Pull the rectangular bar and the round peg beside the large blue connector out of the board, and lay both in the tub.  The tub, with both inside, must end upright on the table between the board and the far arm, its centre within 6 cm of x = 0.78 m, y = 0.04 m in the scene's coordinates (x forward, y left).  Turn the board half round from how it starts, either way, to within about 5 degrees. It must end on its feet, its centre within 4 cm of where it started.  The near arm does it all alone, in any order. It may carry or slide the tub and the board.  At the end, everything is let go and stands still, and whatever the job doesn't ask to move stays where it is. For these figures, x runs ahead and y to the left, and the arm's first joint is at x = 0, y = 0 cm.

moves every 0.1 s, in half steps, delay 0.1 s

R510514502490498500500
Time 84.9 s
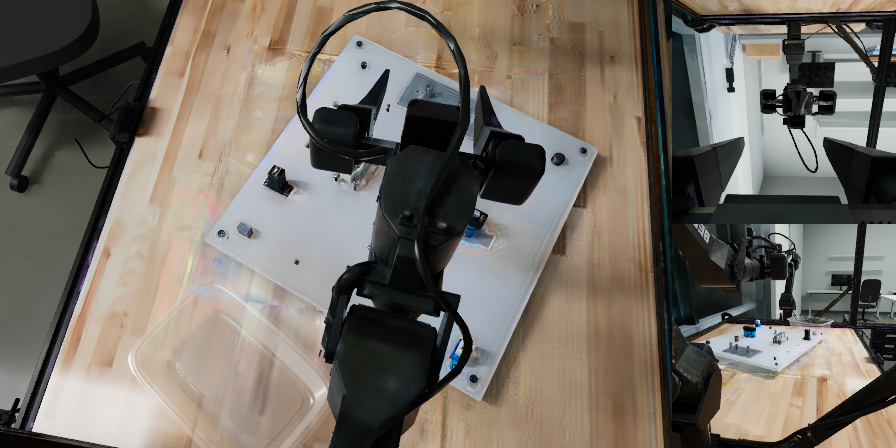C567 R523605330518508598402500518080

R518528504480496502500
R528544508470494503491
R532552509466494501491
R534556509464494501490
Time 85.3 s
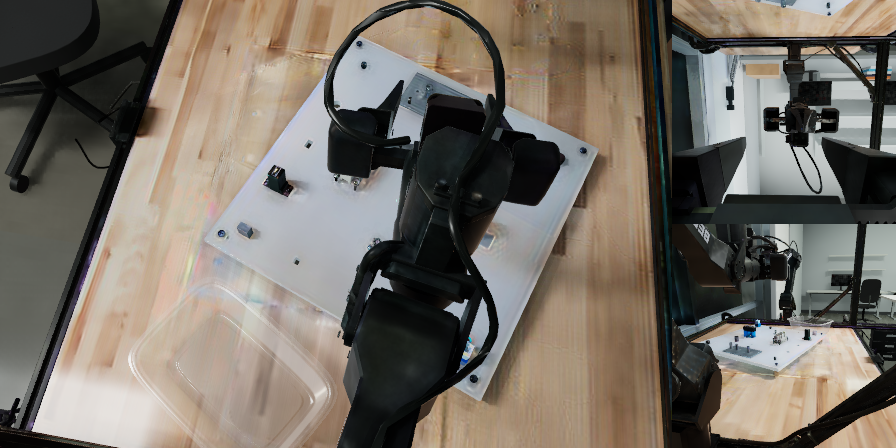C567 R529612331515525596401500515072

R534556509464494501494
R534554509464492501492
R534554509464492503494
R534554509464494503491
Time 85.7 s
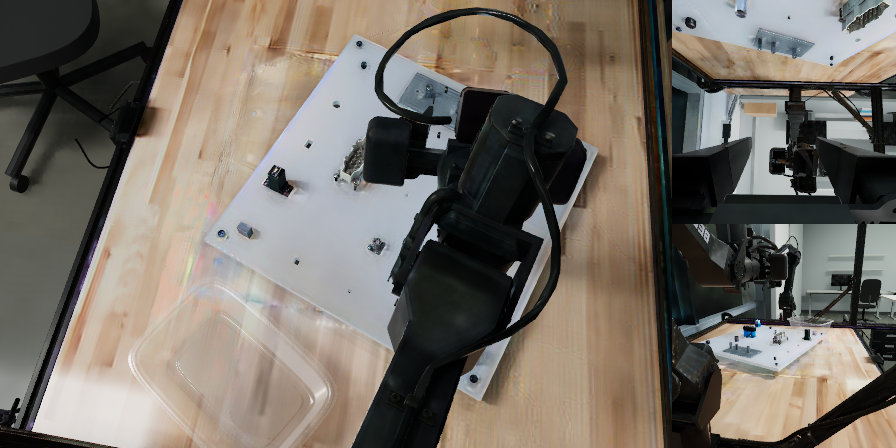C567 R535623332509549587400502510062

R534554509464494501494
R534556509464494501492
R534556509464492501495
R534556511462494503492
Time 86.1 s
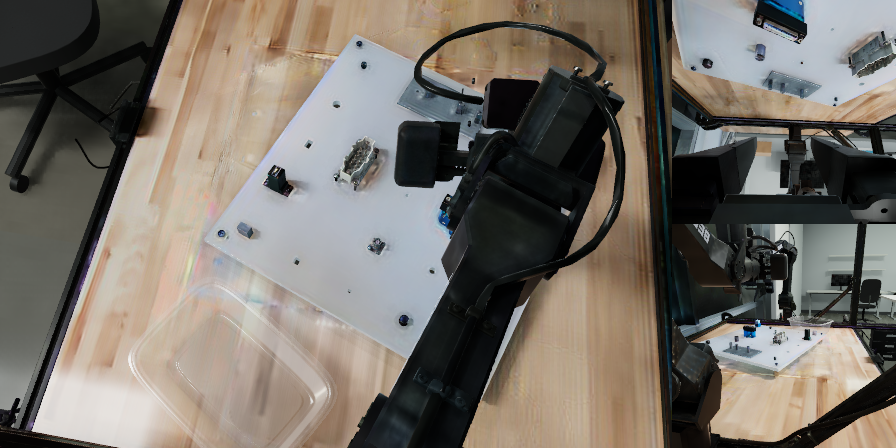C567 R542634333504569572400501505052

R534556511462494503495
R532558511464494501493
R528558512466494501500
R516536508478496502500
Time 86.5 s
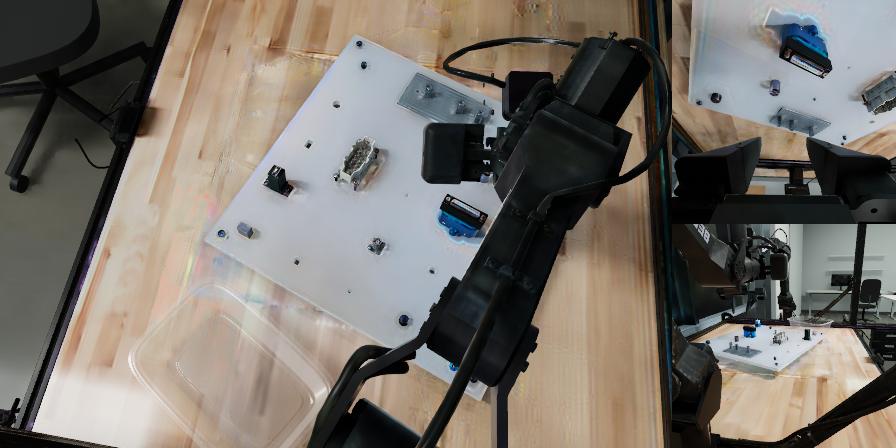C567 R549646335500586551400500500043

R512530508482496502500
R510534512482496502500
R510538512480496500500
R508530510484498500500
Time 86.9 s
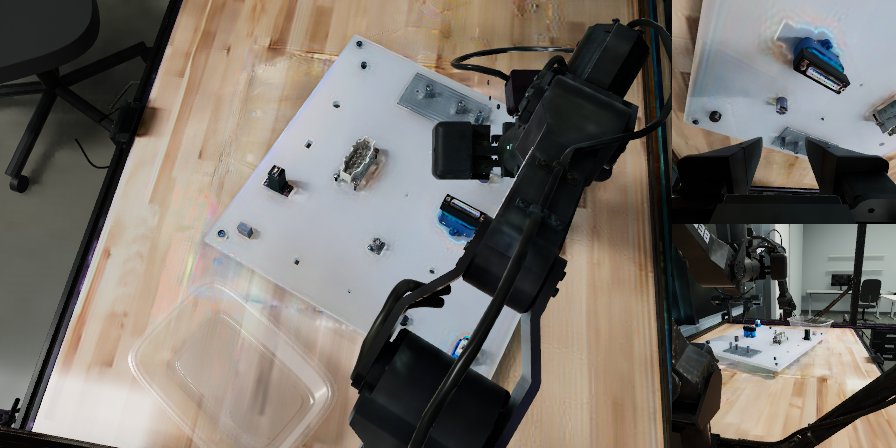C567 R551652337498591541400499498043

R504516506492498500500
R502514504494498502500
R502516504492500502500
R502514506492500500500
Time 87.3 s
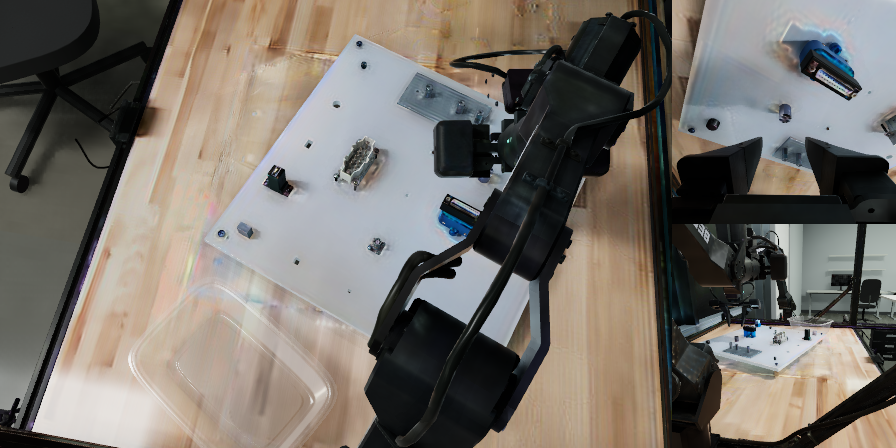C567 R551655338497593536400498496043

R502512506494498500500
R502512506496498500500
R502512504494498500500
R502512504494500500500
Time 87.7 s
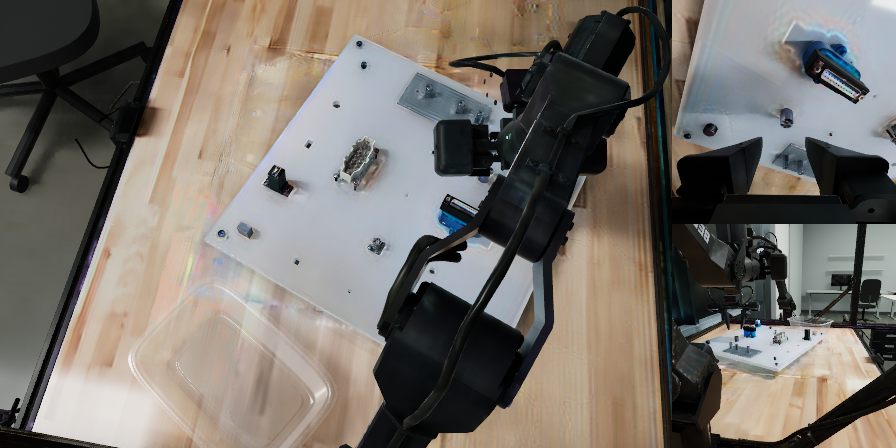C567 R552657339497594533400498496043

R502508502
R500504502
hold
hold
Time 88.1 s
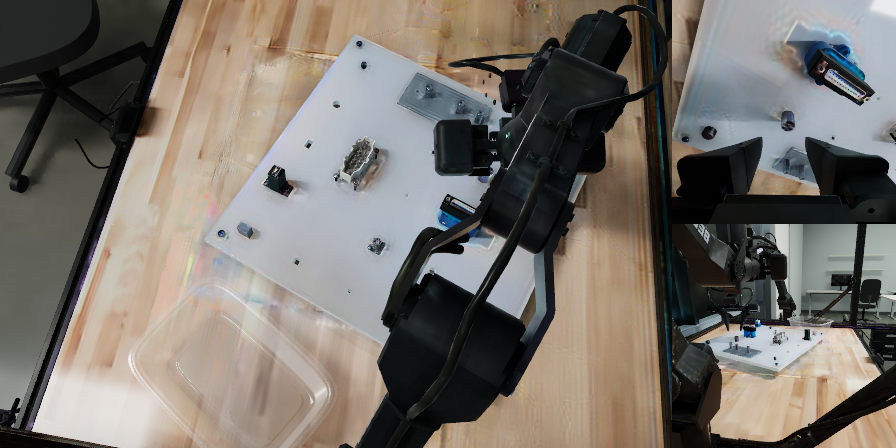C567 R552658339497595531400498495043

hold
R498514502
R496526502
R494530502
R496520502
R498516500
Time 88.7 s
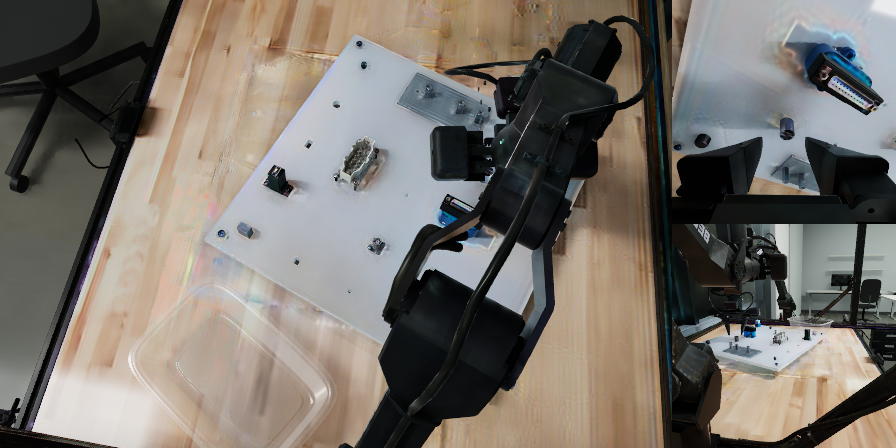C567 R551663340497595531400498495043

R500514500
R500514500
R500514500
R498512500
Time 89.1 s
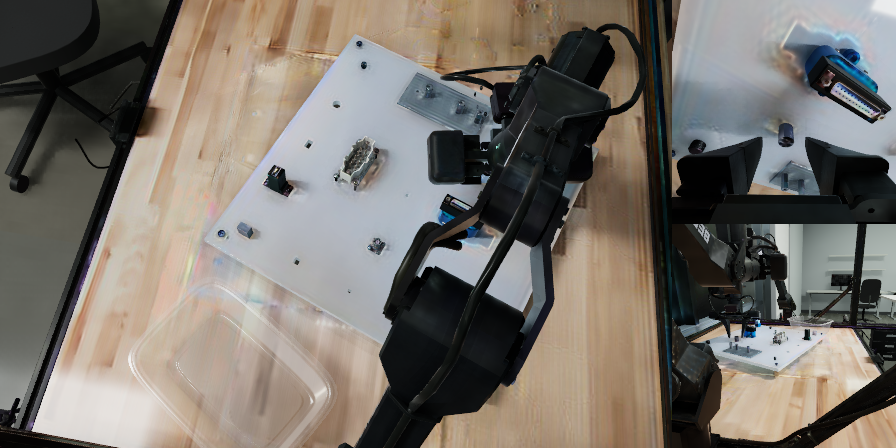C567 R551665340497595531400498495043

R498512500
R500508500
R500506498500500500460
R500502500500500500460
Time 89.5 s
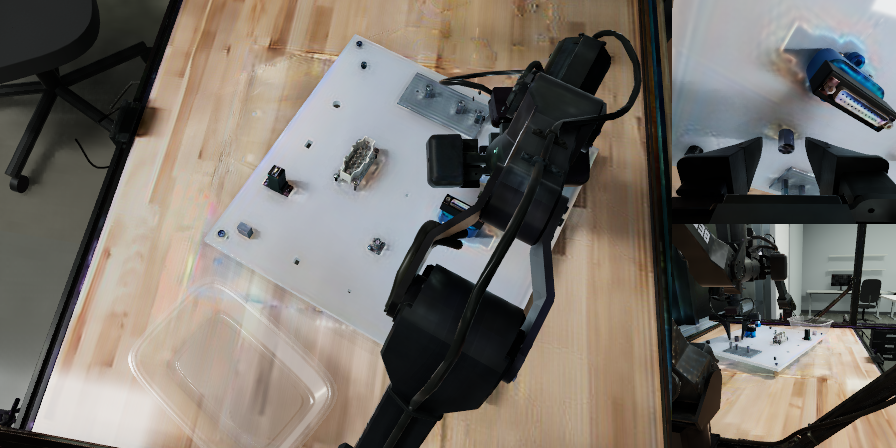C567 R551667340497595531400498495030

R498500500500500500470
R500498500500500500485
R500500500500500500485
R502500500500500500485
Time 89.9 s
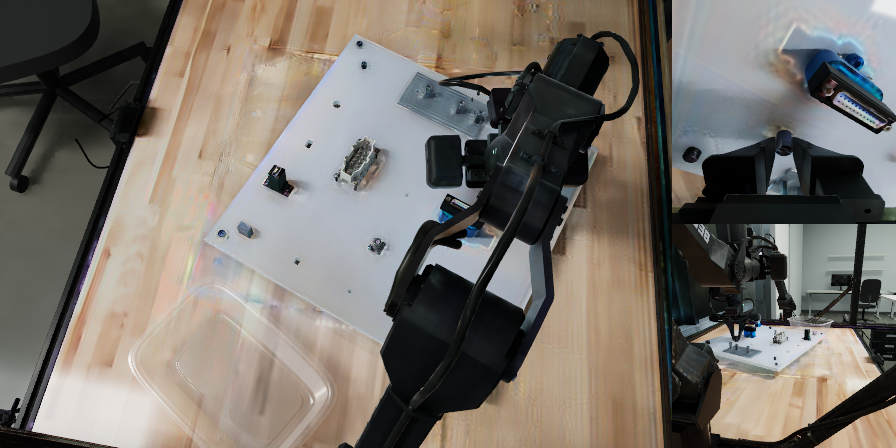C567 R551667340496595531400498495016

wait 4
R500488500
R500476500
R500466500
R500464500
R500462500
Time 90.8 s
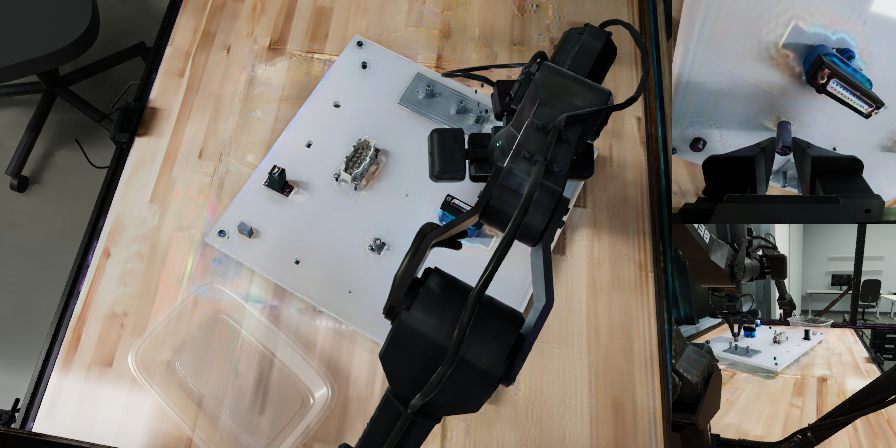C567 R551662340496595530400498495016

R500460500
R500474500
R498490500
hold
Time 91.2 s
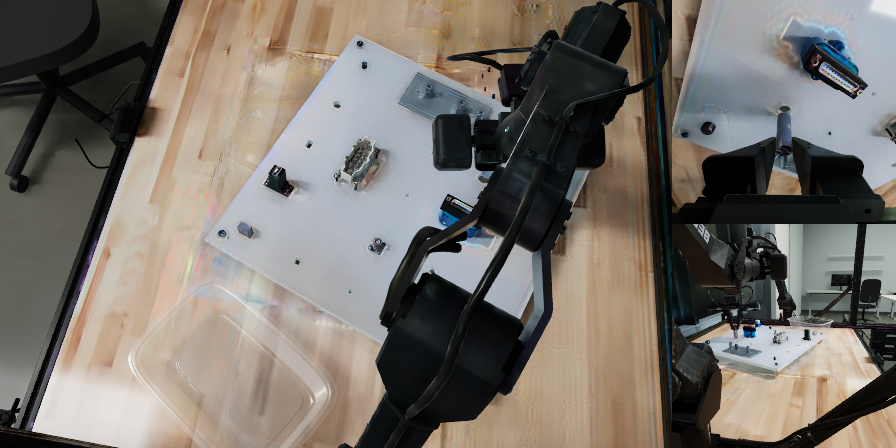C567 R551657340497595531400498496016

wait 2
R484474484496504502490
R471448467490508504490
R461448457488512504490
R457466451488514504490
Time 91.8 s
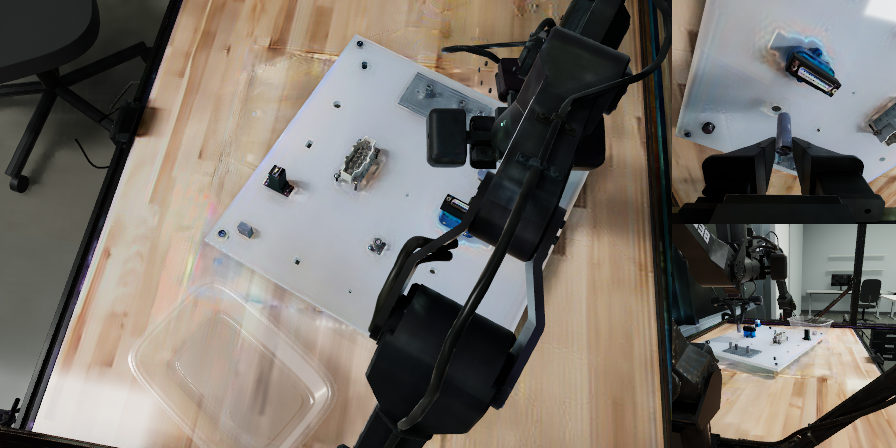C567 R546649334496597526400496500016

R459480453488512504490
R457490449488514506490
R453498447486514506490
R451502443486514506490
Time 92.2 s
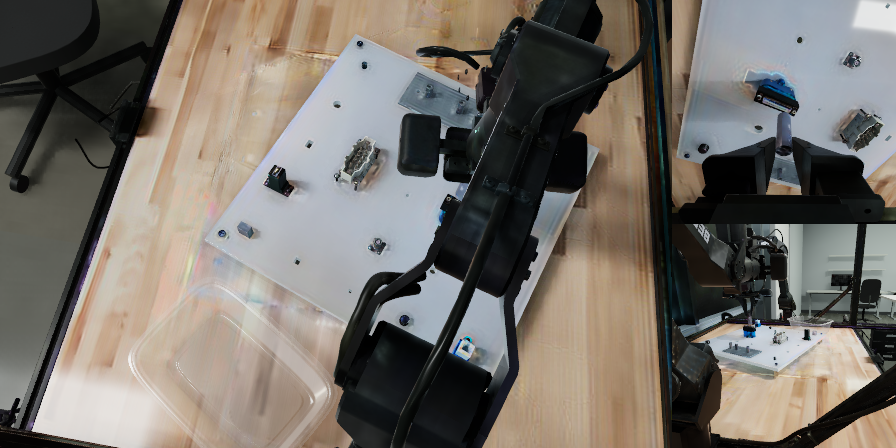C567 R538646325495598517401494510016

R469500465492508502490
R469500467492510502490
R459502455488512504490
R449502443486514506490
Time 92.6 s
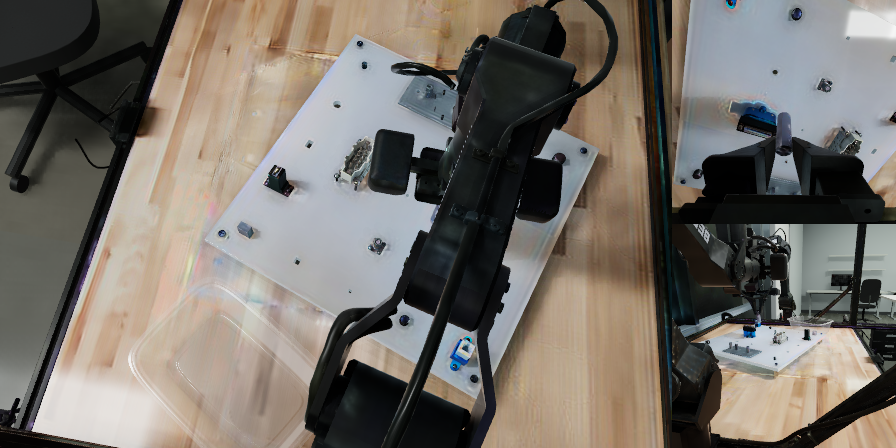C567 R530646317495599511402493518016

R471502465490508504490
R471500465492510502490
R461500455490512504490
R449502443486514504490
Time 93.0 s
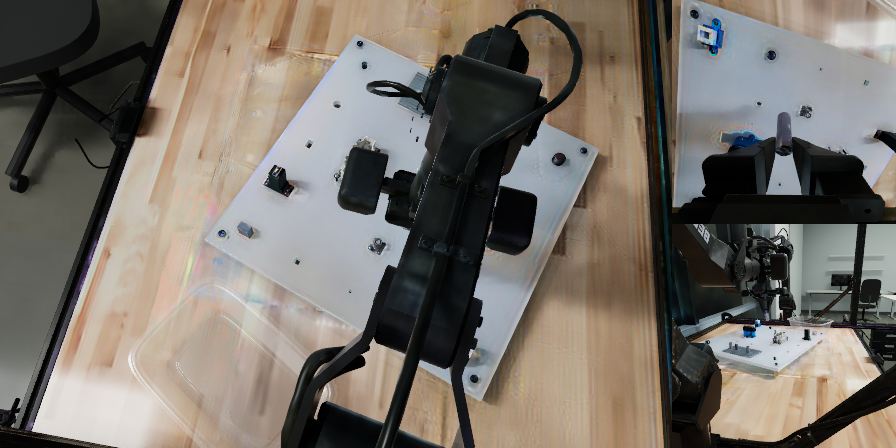C567 R522646308493600504404492526016

R471500465490508502490
R469500465490510504490
R461500457490512504490
R449502445486514506490
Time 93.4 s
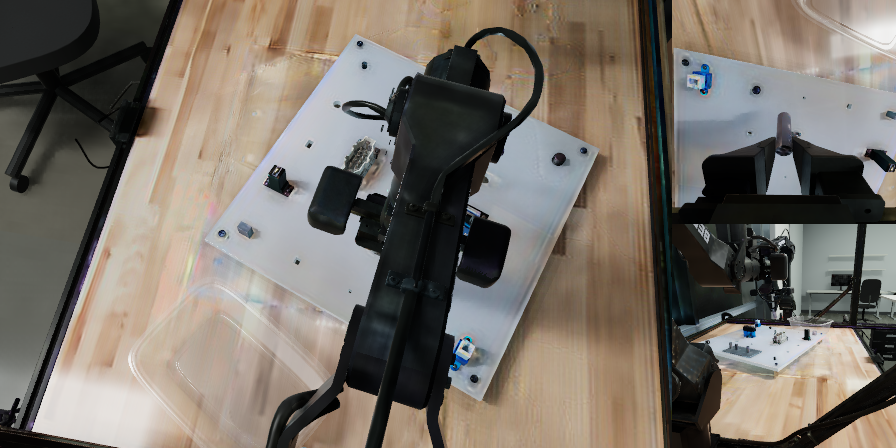C567 R515646300491600497406493534016

R469502467492510504490
R469500467492510504490
R459500455488512504490
R449502443486514504490
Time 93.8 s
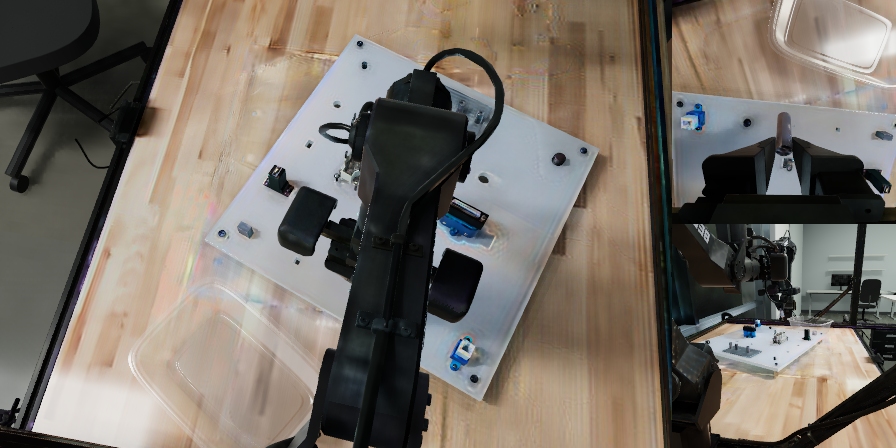C567 R507645291489599490409494542016

R471502465492510502490
R469500465492510504490
R459500455490512504490
R449502445486514506490
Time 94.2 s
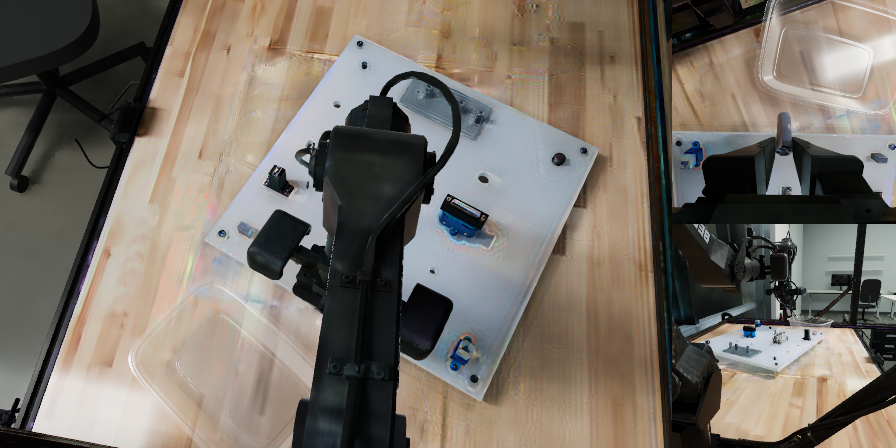C567 R499645283486598484413495549016

R451510445484516506490
R451514445484516506490
R457516453488514504490
R465532461488512504490
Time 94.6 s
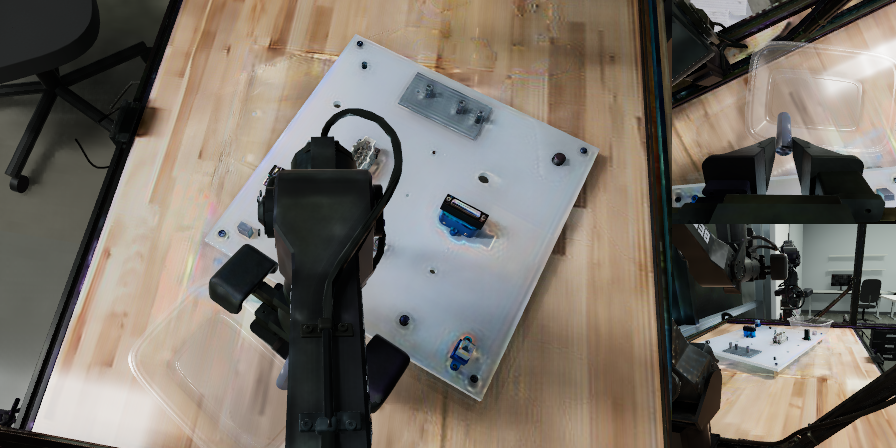C567 R490647272481595476419499559016

R469550467488512504490
R480538480492508504490
R492542492494506502490
R498558498494506502490
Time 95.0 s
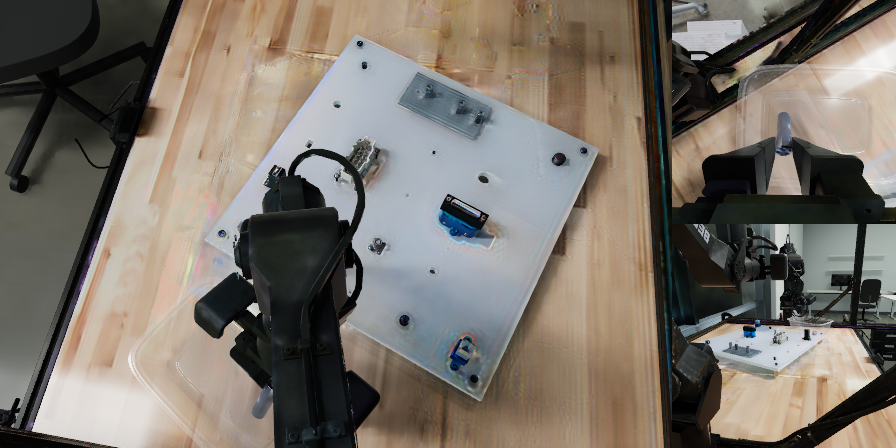C567 R486655267478593471422501563016

R498566500494506502490
R498558500496506502490
R498534498
R498514500500500502525
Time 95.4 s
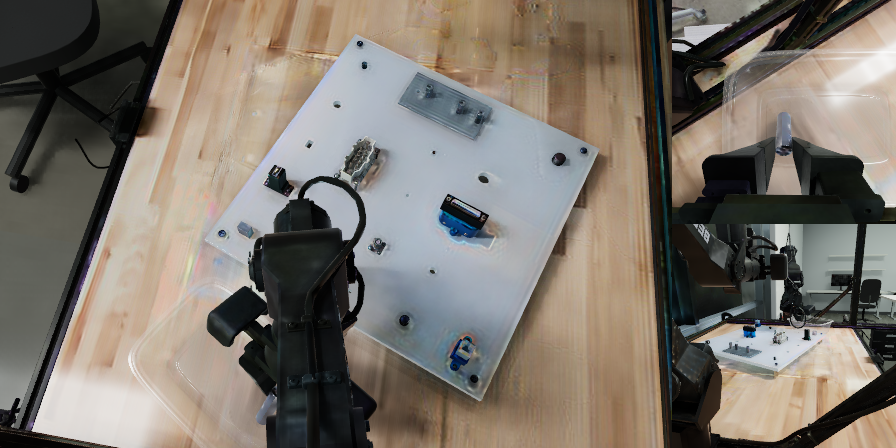C567 R486667268476592470425501566016

R500502500500500502525
R500500500500500500520
hold
hold
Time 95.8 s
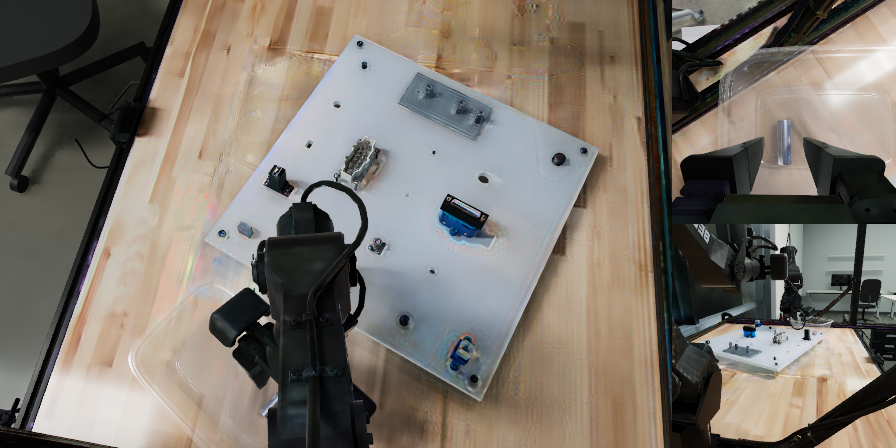C567 R485667268475592470424501565039

hold
hold
R500476498
R500452498
R500446500
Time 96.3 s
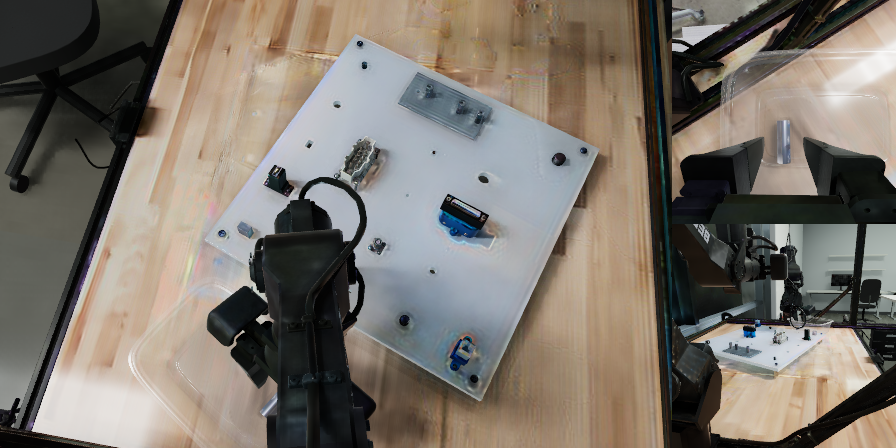C567 R485662268476592470424501566039

R500450500
R500472500
R500490500
hold
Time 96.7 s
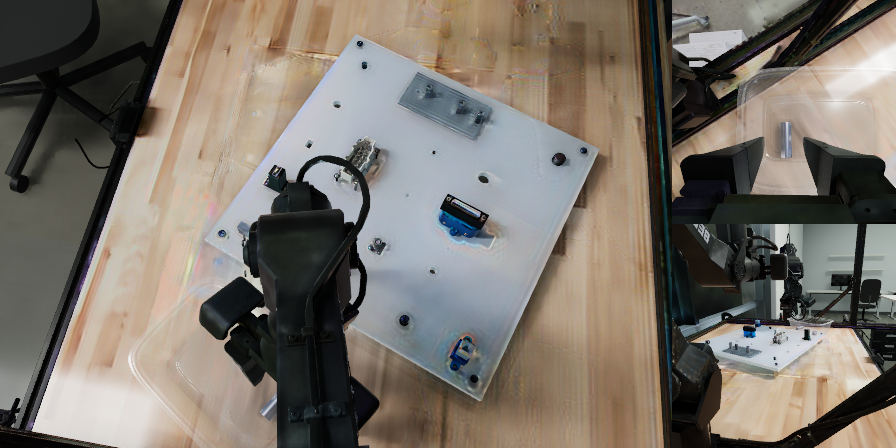C567 R485656268476592470424501566039

hold
hold
hold
R494486526506496496500
R489472552510492492500
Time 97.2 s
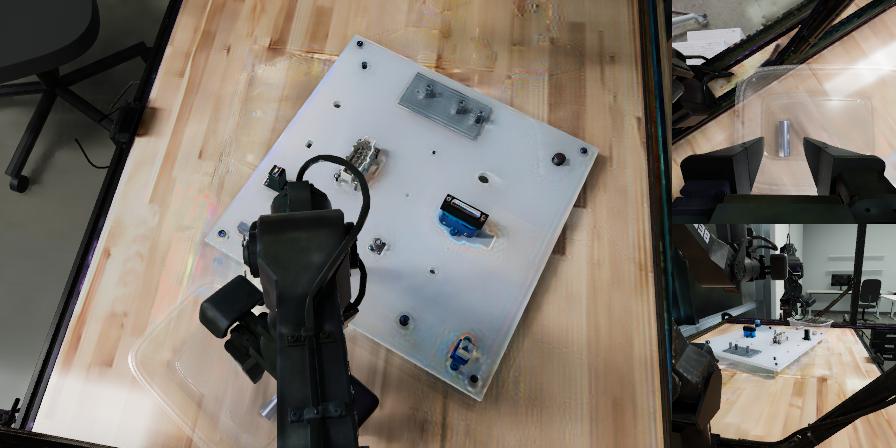C567 R485654271477593472423501564039

R489476544510494494500
R489488546508496494500
R487492560510494492500
R485490564510494492500
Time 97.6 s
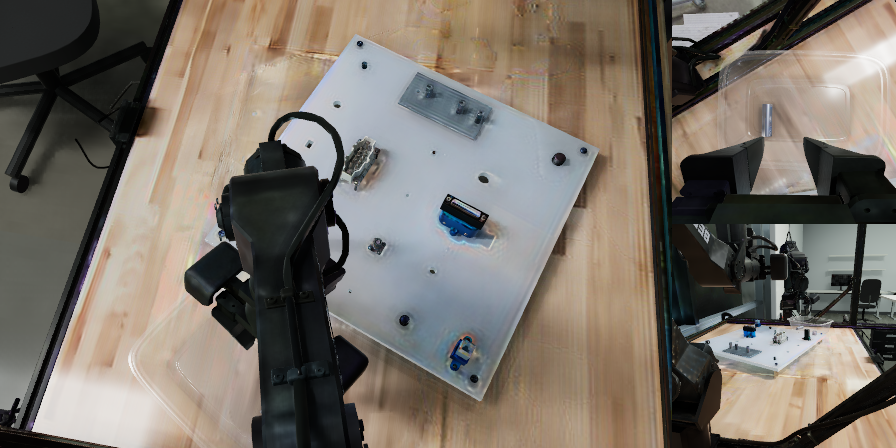C567 R483652280482596476421501562039

R485492566512494492500
R485494572512492492500
R485496570512492492500
R485498570512492492500
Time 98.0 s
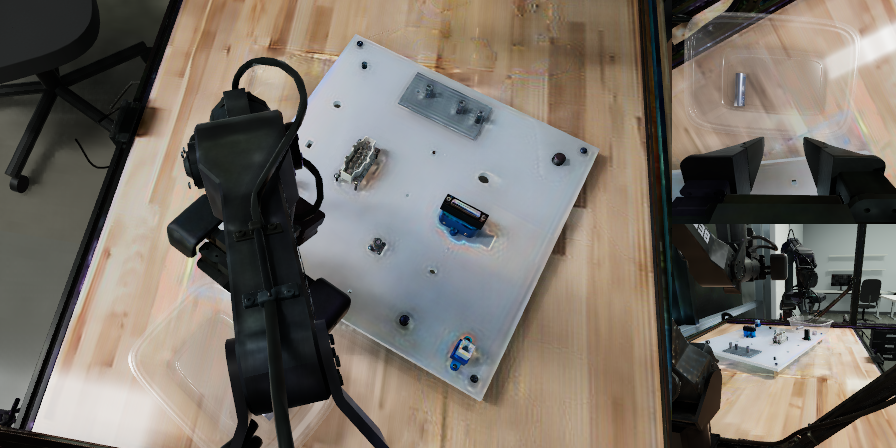C567 R480651293489598483418501558039

R485498572512494490500
R485498570510494490500
R485504564510494492500
R487508556510494494500
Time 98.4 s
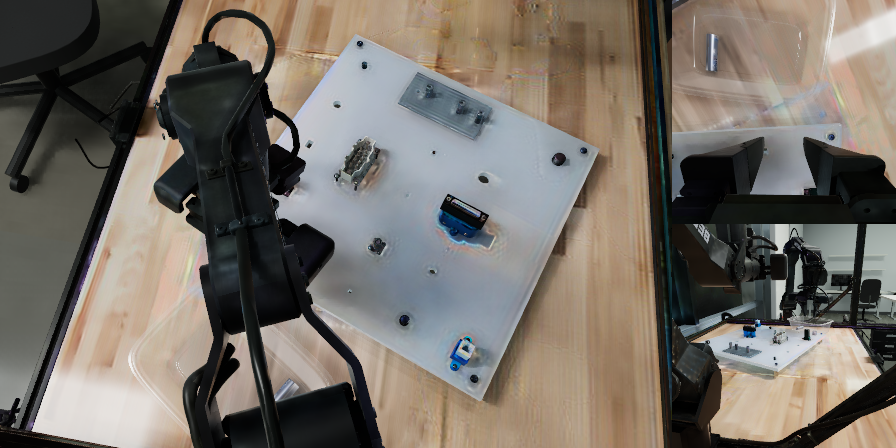C567 R477651307495599490416502554039

R489508548508494494500
R491506540506496496500
R496504522
R496510514502498498500
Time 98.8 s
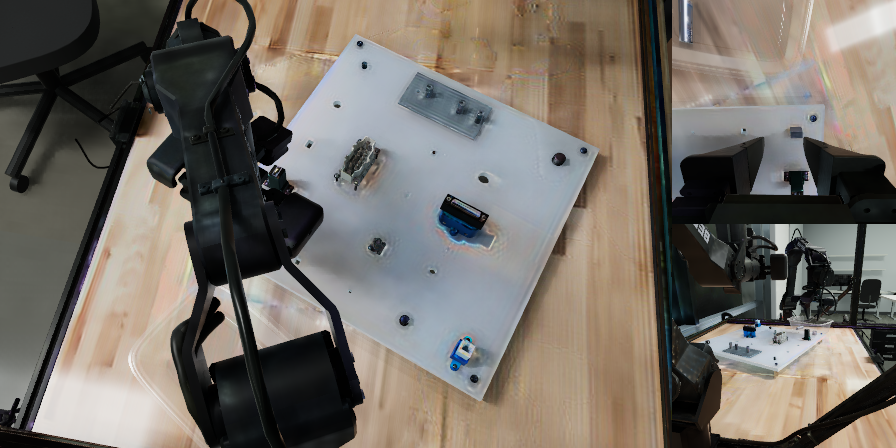C567 R475653315498600495414502552039

R498516512
R498516514
R498512512502498498500
R498510510
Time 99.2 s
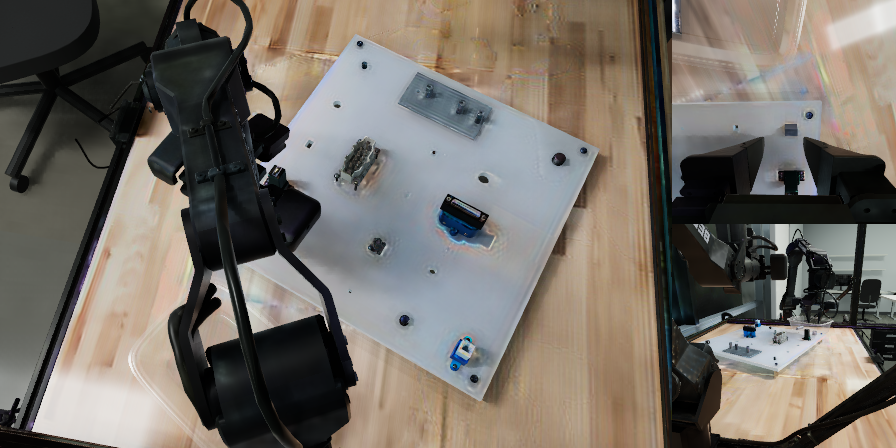C567 R475656317500600495414502551039

R498510510
R498510508502498500500
R498510508
R498508506
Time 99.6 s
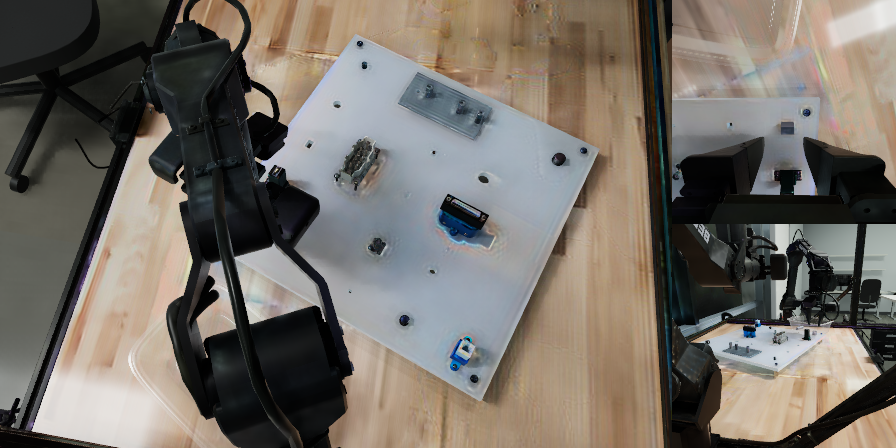C567 R474658318500600497413502550039

R498504502
hold
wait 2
R500516500
R500526500
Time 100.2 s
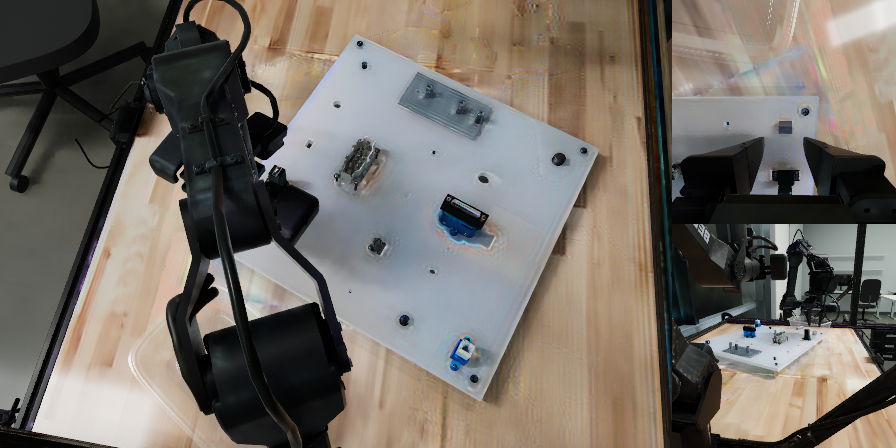C567 R474659319500600497413502550039

R500528498
R500520498
R500518500
R500516500
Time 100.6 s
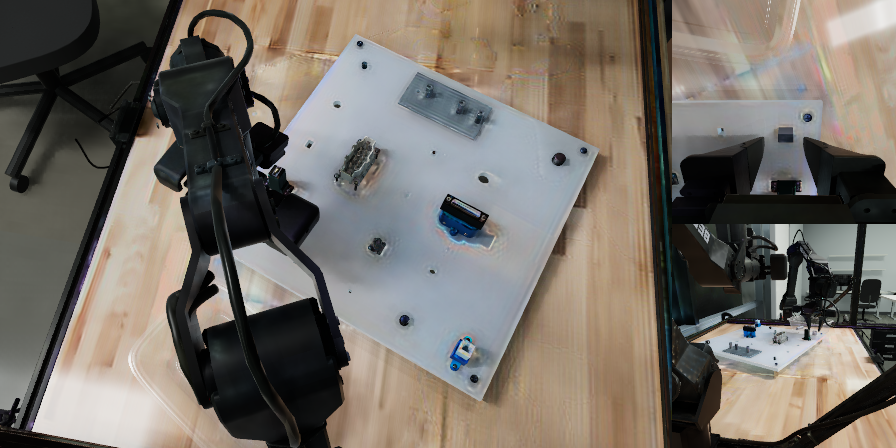C567 R474663318500600497413502550039

R500514500
R500512500
R500512500
R500514500
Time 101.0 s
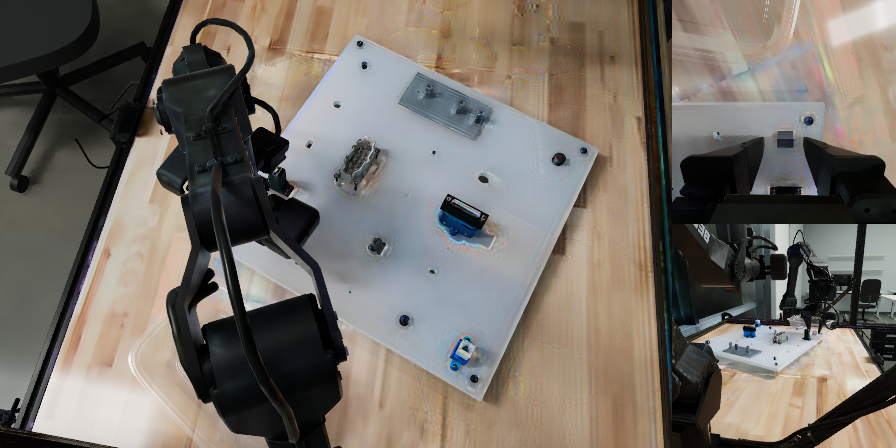C567 R474666319500600497413502550039

R500508500
R500504500500500498460
R500500498500500498460
R500500500500500500474
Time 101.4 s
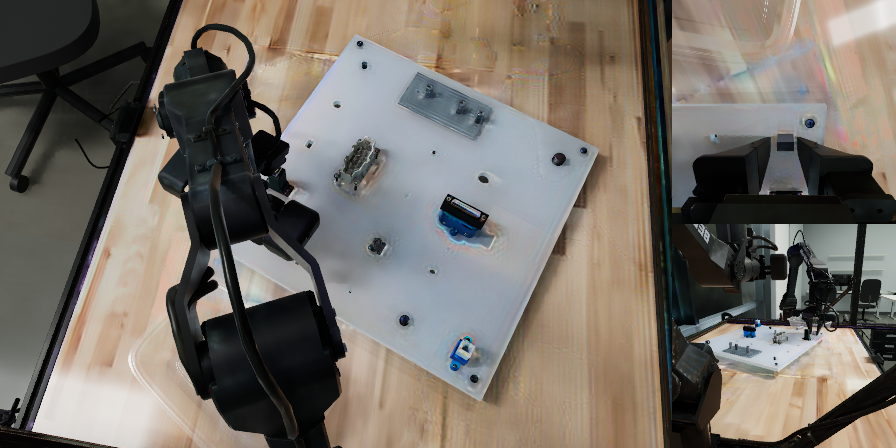C567 R474667318501600497413502549016

R500500500500500500485
R500500500500500500485
R500500500500500500485
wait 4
R500488500
R500476500
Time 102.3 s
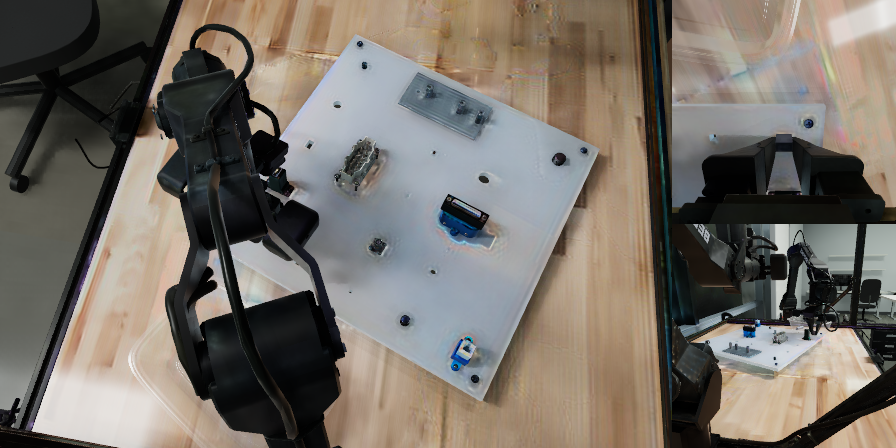C567 R474667319501600497413502550016

R498468502
R500466500
R500464498
R500460500
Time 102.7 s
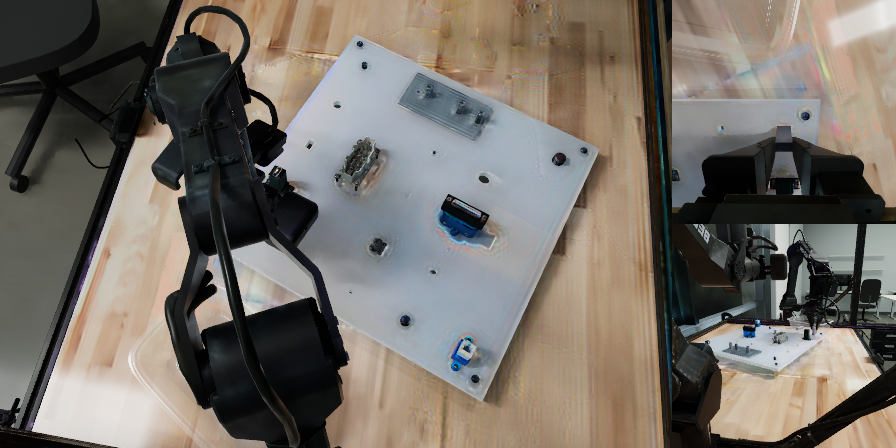C567 R474660319501600497413502550016

R500474500
R500492500
hold
hold
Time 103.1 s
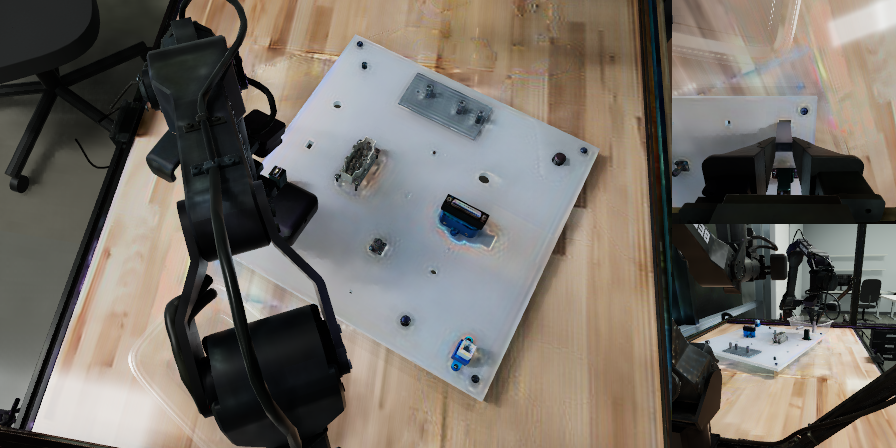C567 R474657318501600496413502550016

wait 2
R500476492506490502490
R500454482512478502490
R500454472518470502490
R499464468518468502490
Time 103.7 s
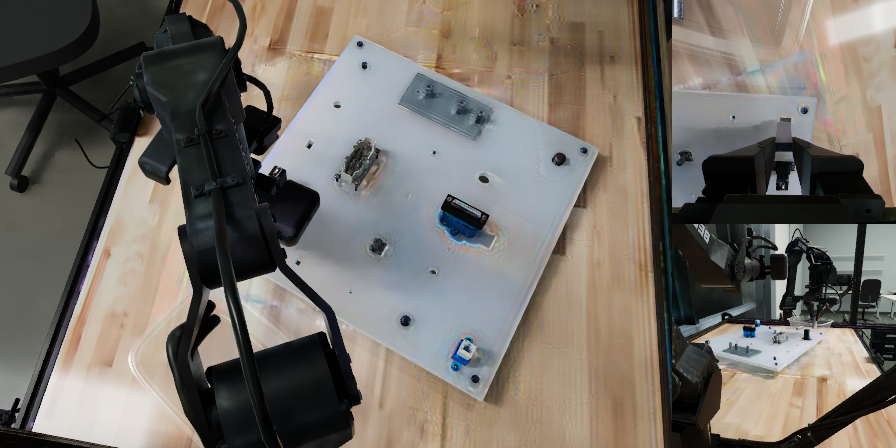C567 R474650315499600504408498539016

R499480466518468504490
R499488464518466504490
R501496464518466502490
R499498464518468502490
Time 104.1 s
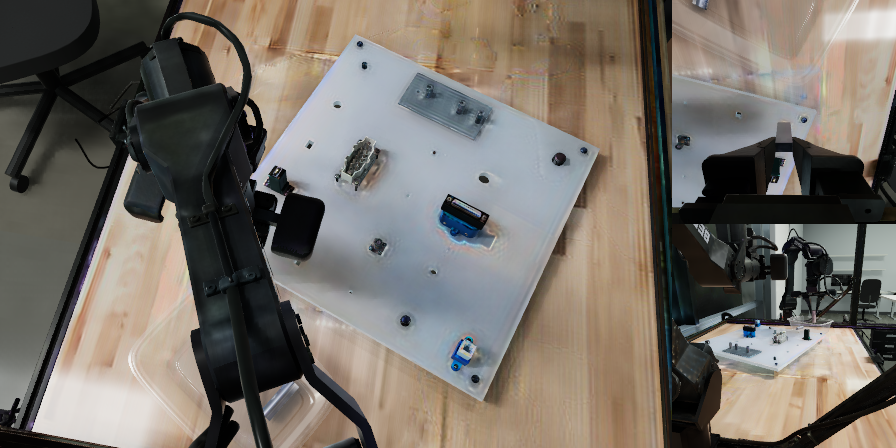C567 R474647308494599516402492516016

R499500462518468504490
R499500462518466504490
R499500464520466502490
R499500464520468502490
